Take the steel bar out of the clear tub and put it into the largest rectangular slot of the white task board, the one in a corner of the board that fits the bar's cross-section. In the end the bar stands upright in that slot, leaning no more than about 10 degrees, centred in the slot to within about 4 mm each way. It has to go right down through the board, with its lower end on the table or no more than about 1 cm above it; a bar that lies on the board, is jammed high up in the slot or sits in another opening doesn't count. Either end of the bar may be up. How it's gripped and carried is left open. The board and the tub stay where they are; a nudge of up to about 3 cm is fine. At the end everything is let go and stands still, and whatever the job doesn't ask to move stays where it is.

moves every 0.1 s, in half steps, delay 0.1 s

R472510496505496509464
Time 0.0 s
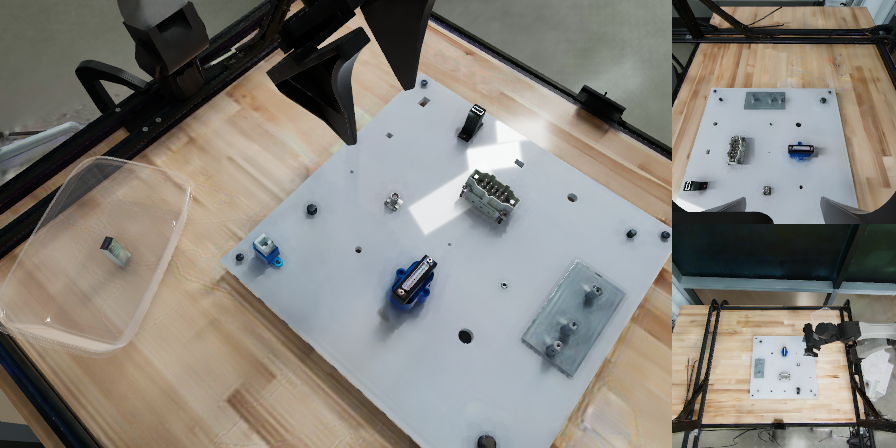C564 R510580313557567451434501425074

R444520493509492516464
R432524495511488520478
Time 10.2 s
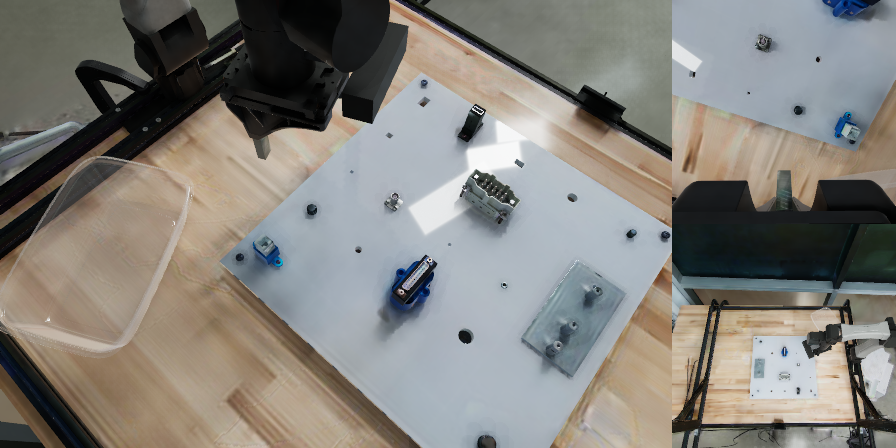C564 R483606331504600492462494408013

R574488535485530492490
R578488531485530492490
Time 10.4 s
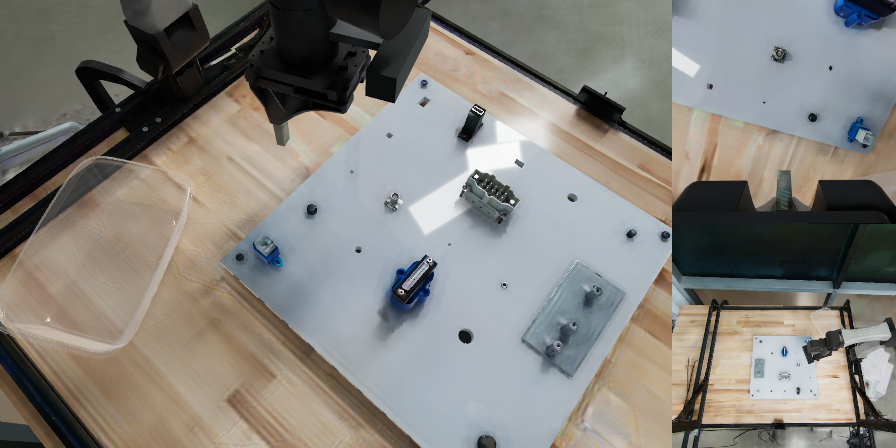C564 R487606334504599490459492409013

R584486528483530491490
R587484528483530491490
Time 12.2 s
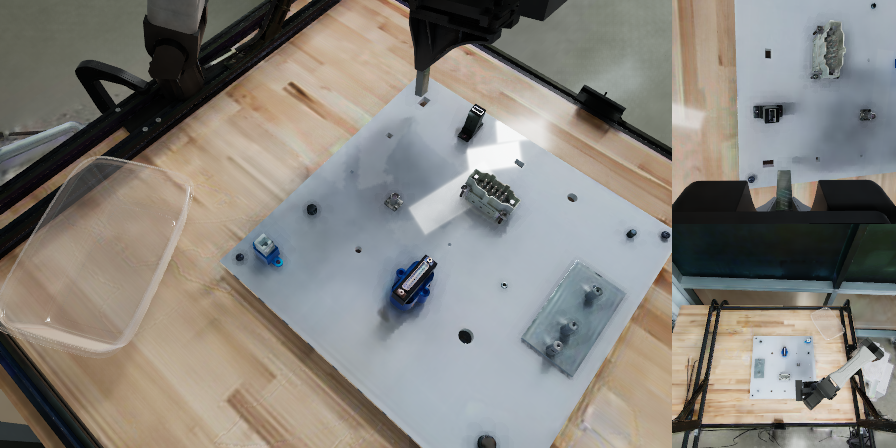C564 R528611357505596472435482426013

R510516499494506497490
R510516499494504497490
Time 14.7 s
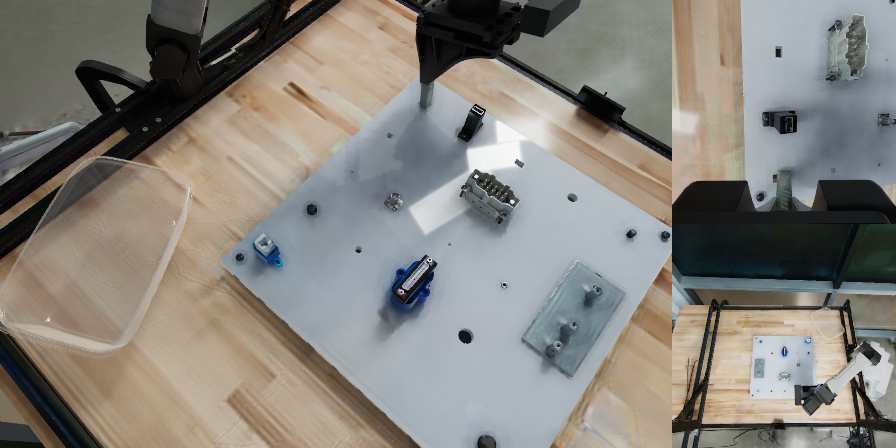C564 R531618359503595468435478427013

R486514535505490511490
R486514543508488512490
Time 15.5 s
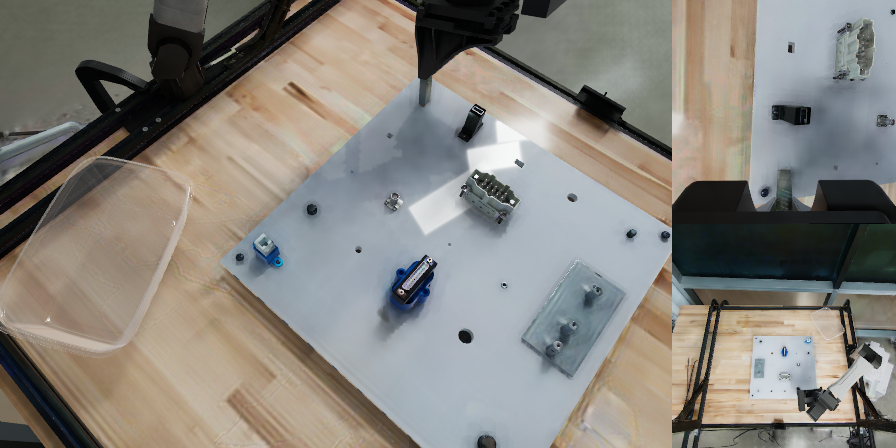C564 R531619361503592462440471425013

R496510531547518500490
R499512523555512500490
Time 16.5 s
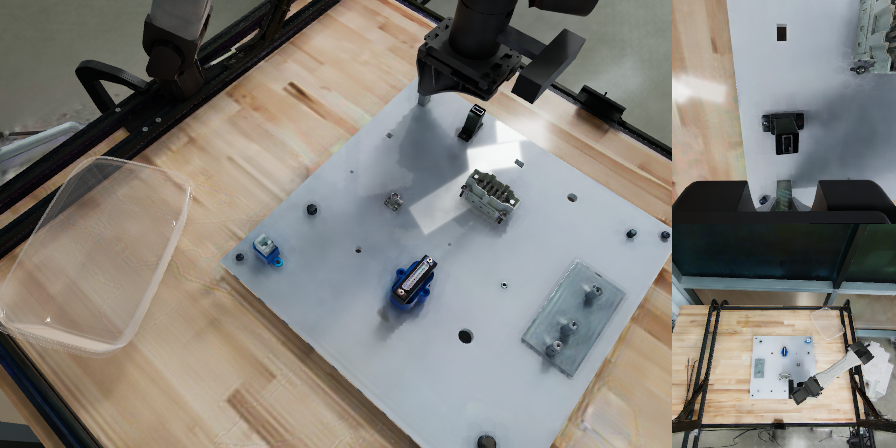C564 R531624358499600496432496427013

R503508500511496498490
R501512499509496497490
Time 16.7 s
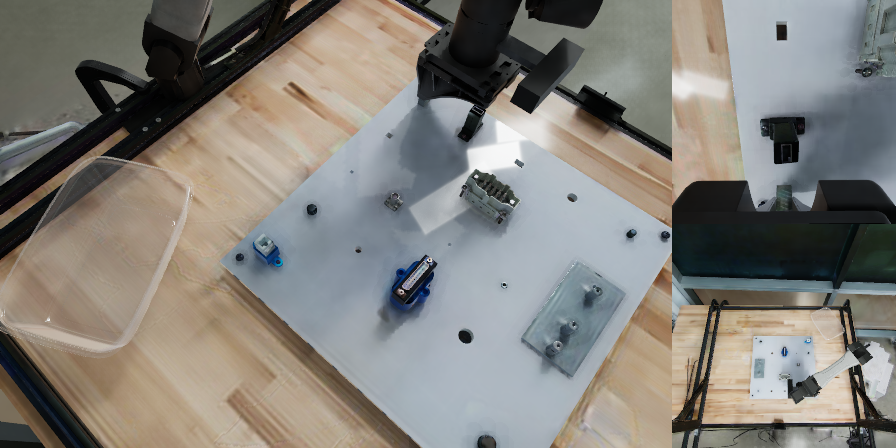C564 R531625358498600498433497426013

R503512500506498497490
R503508500506498497490
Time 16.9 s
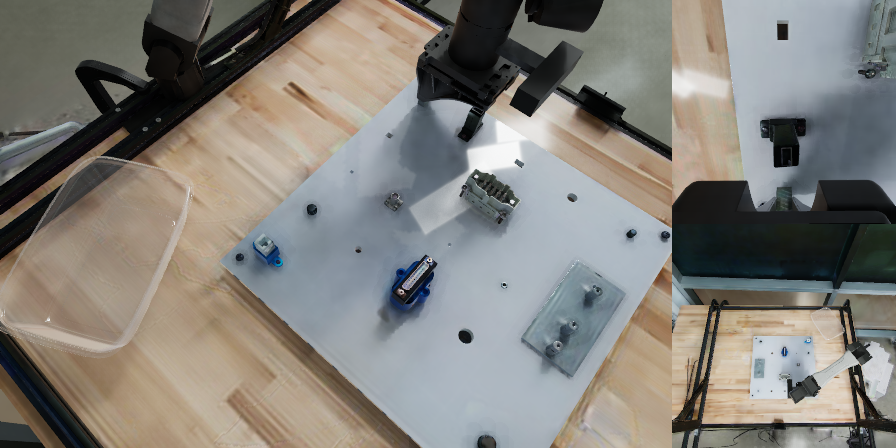C564 R531625358498600499433498426013

R501502501506498497490
R501498501506498497490
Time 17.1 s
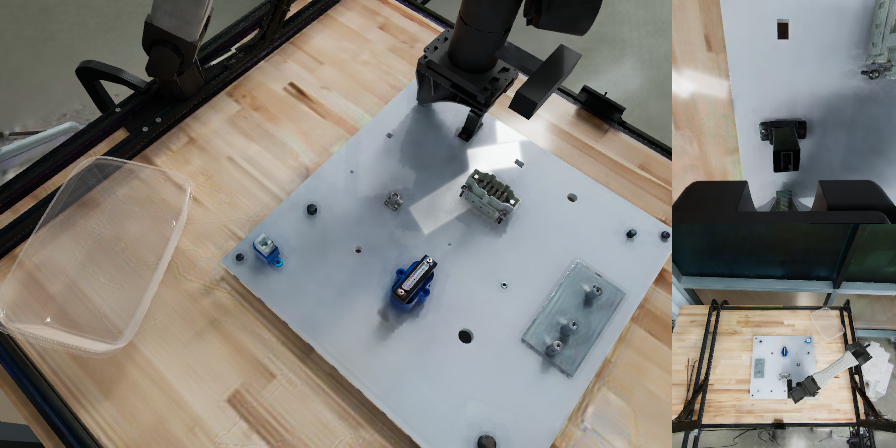C564 R531626358499600499433498426013

R501498501506498497490
R501498501506498497526
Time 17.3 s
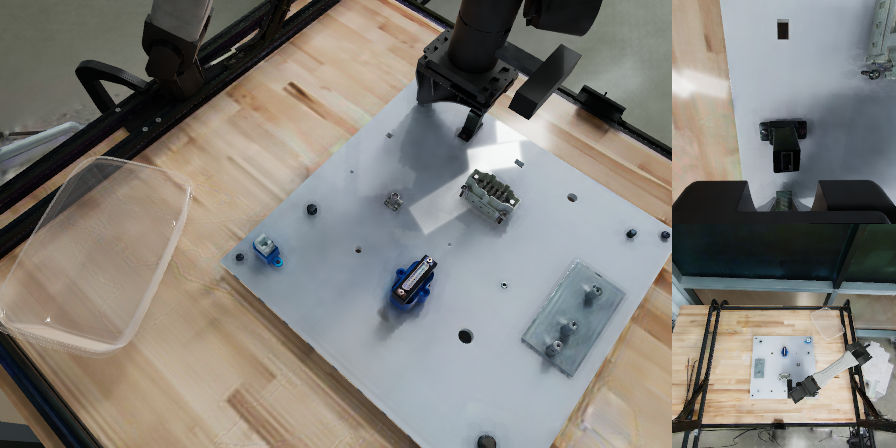C564 R531626358499600499433498426013

R500498500504498499526
R501498501504498499524
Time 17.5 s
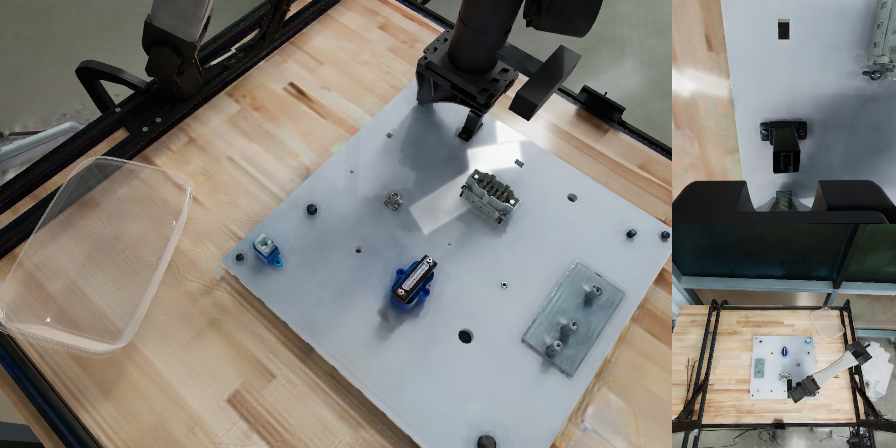C564 R531626358499600500433500426036

hold
hold
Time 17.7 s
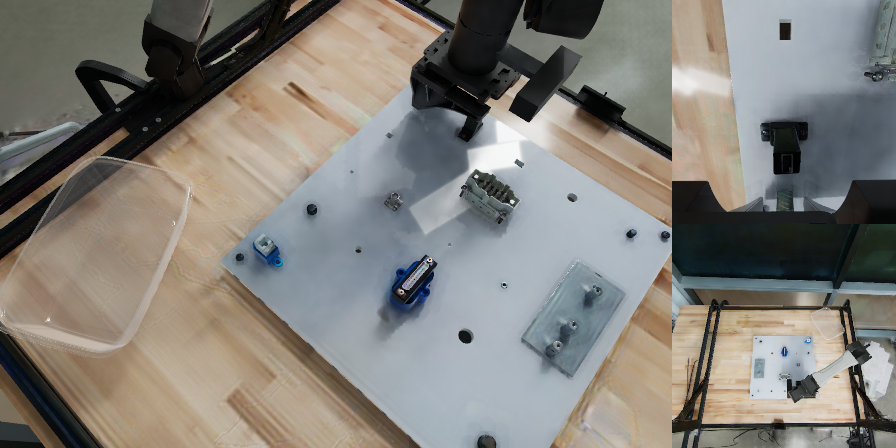C564 R531626358499600501434500425040

hold
hold
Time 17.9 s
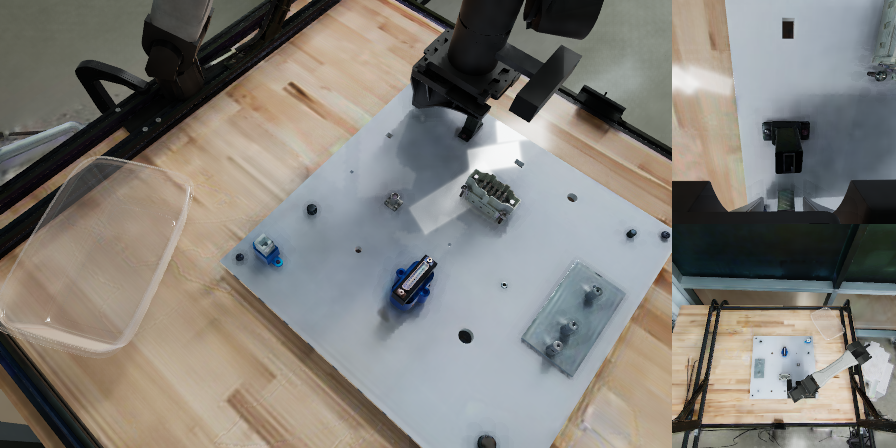C564 R531626358499600502434501425039

R500474497
R500450497
R501406499
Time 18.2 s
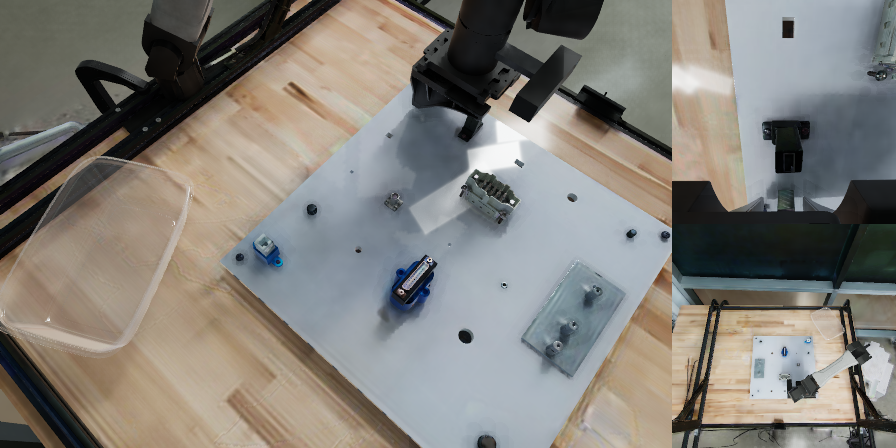C564 R531625358499600502434501425039

R501370499
R494396500
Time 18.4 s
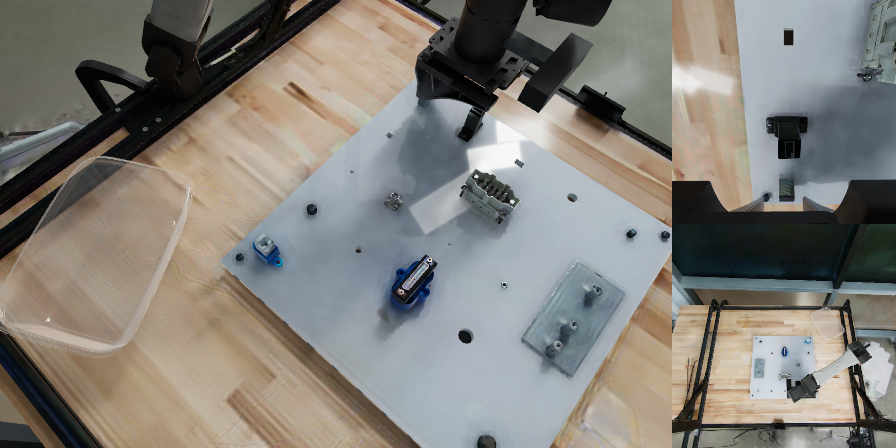C564 R533619358500600502434502425039

R481436504
R469474507501502510500
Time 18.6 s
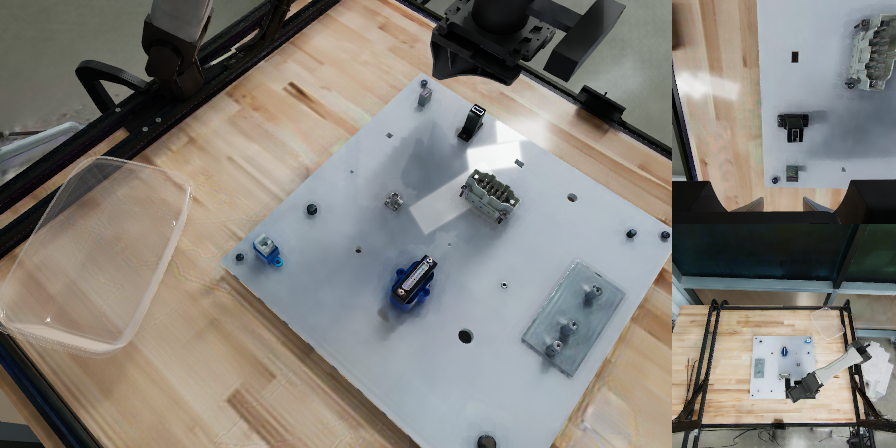C564 R535611357503600501434503425039

R474484505500502508500
R484484504
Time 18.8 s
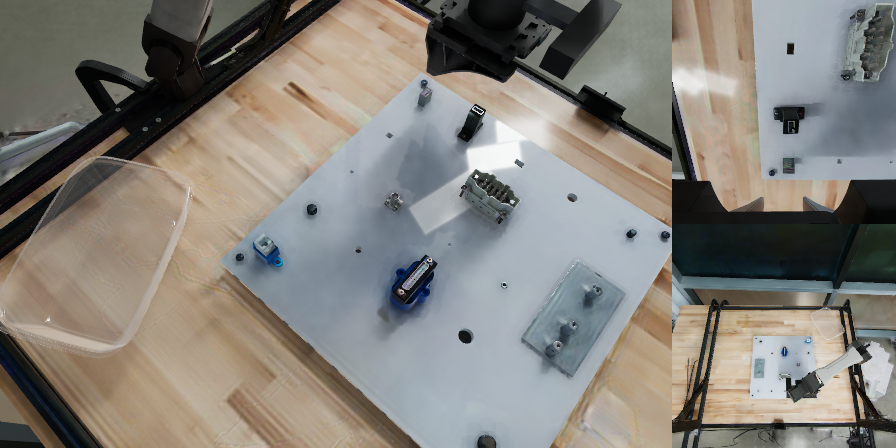C564 R533611358500600502434502425039

R489486502
R493486501
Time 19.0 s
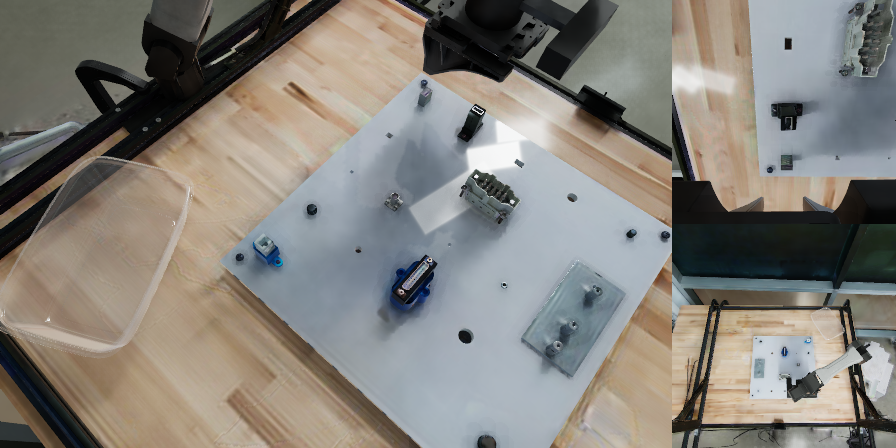C564 R532610358499600502434501425039

R497488500
R500488500
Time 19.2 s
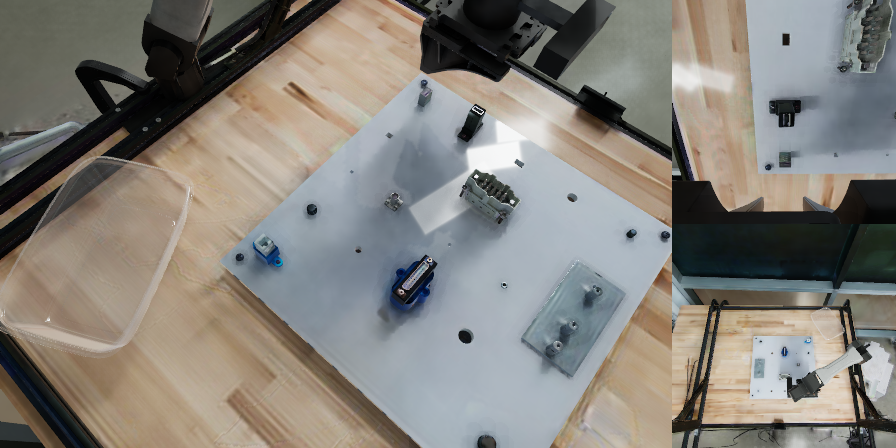C564 R531610358498600502434500425039

R503490500
R503494500
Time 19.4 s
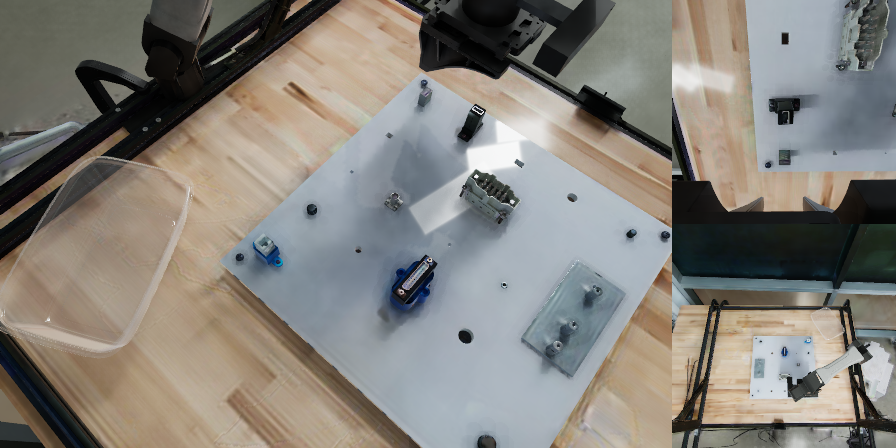C564 R531609358498600502434500425039

R504498499
R504500499
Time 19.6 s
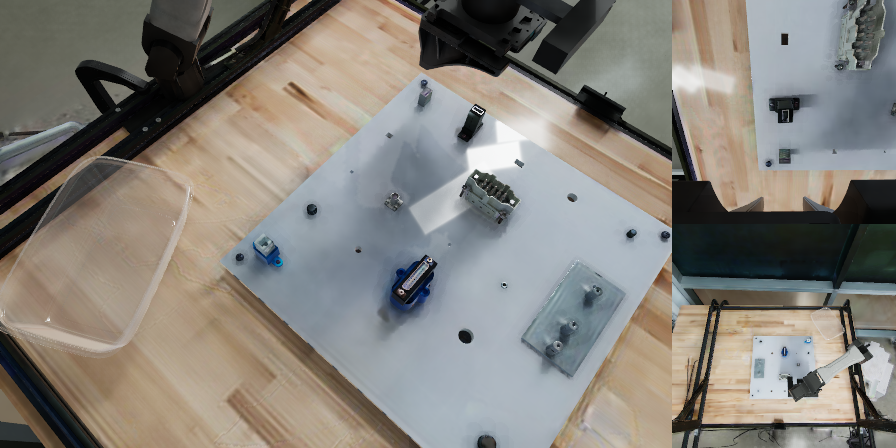C564 R531609358499600502433501426039

R504500499
hold
R503500497
hold
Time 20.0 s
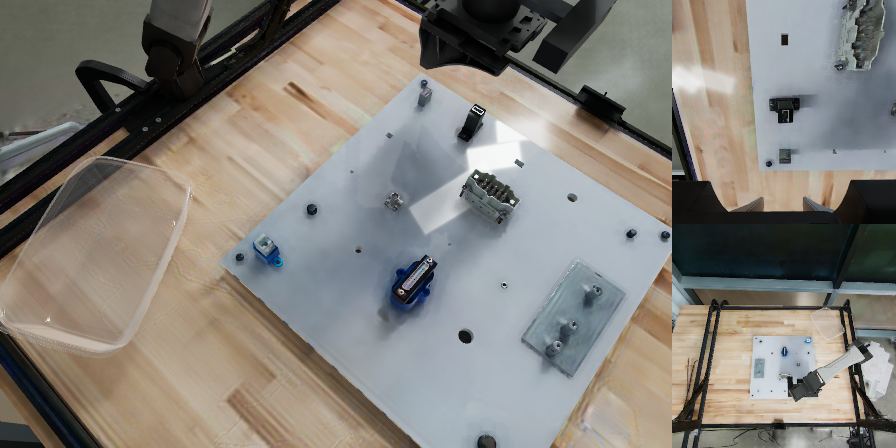C564 R531608358499600502433501426039

hold
hold
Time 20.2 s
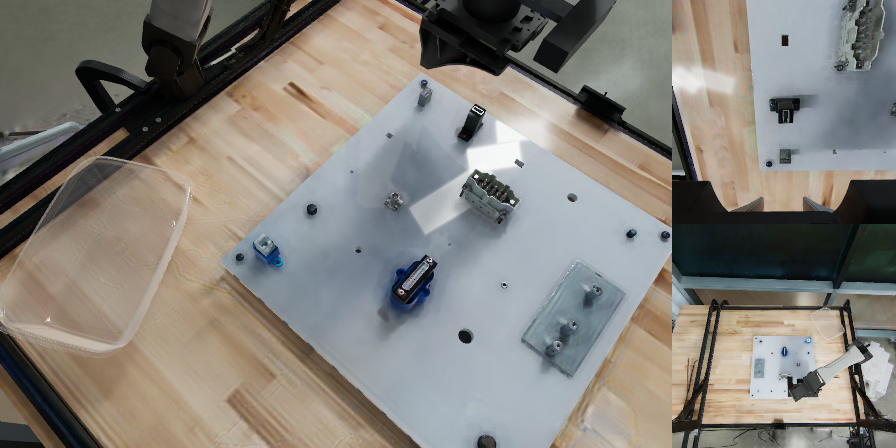C564 R531608358499600502433501426039

hold
hold
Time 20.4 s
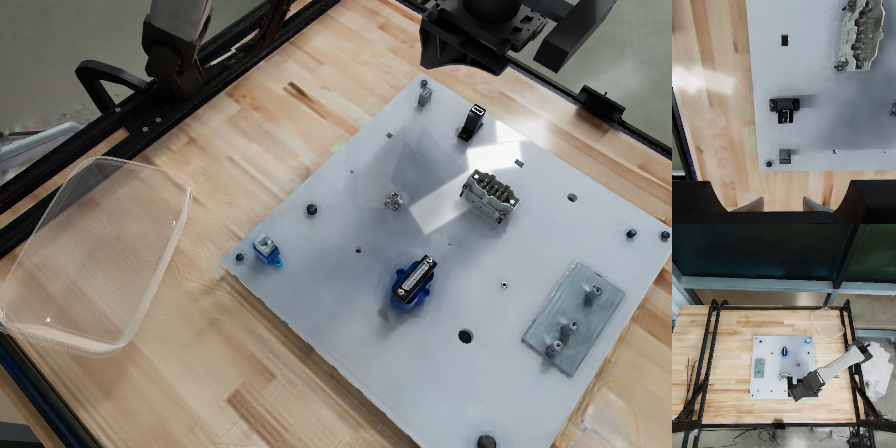C564 R531608358499600502433501426039

hold
hold
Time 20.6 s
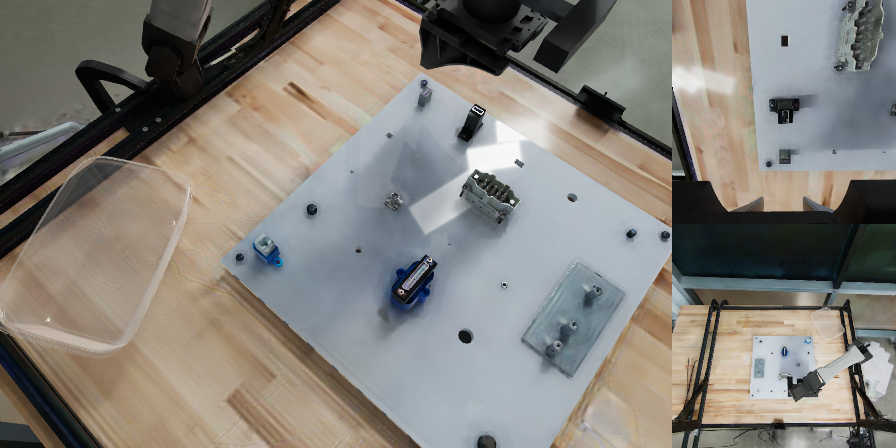C564 R531608358499600502433501426039

hold
hold
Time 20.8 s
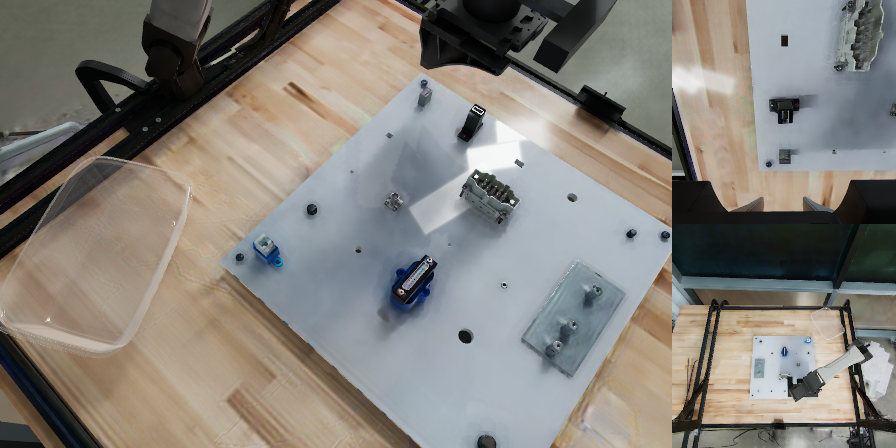C564 R531608358499600502433501426039

hold
hold
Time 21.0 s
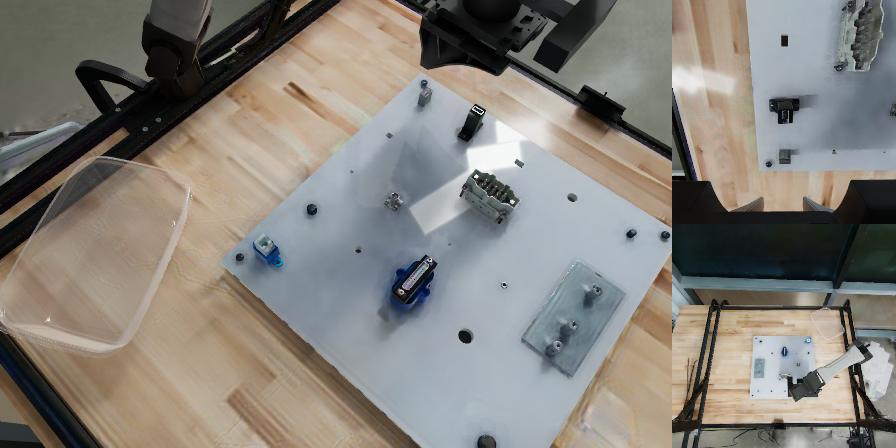C564 R531608358499600502433501426039

hold
hold
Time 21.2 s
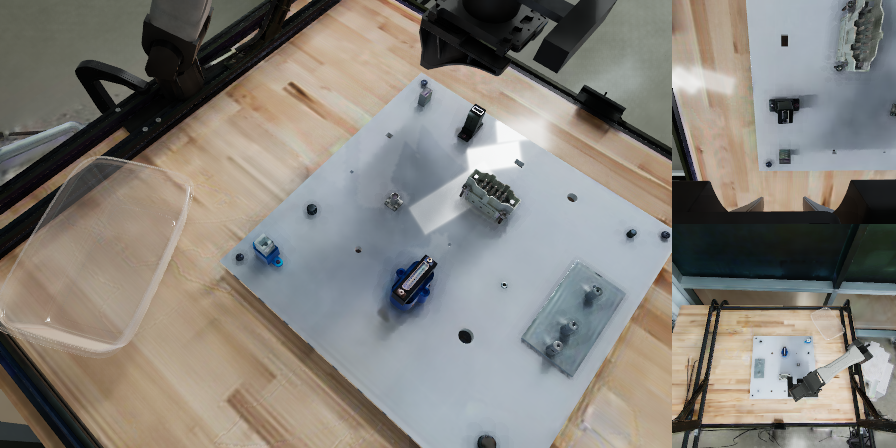C564 R531608358499600502433501426039

done
